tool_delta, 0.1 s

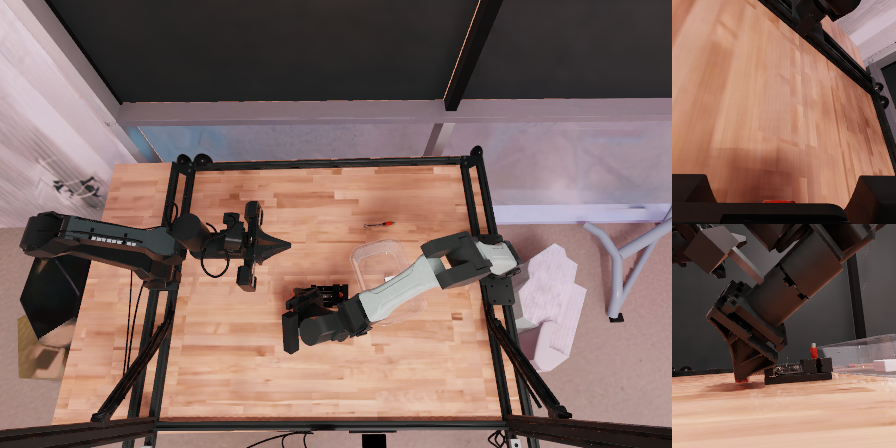R -94 1031 247, -76 50 42, -1 -65 76, 39. Camera 1062, 1 91 41, 100 -1 0

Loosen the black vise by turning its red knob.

R498497502501500500501
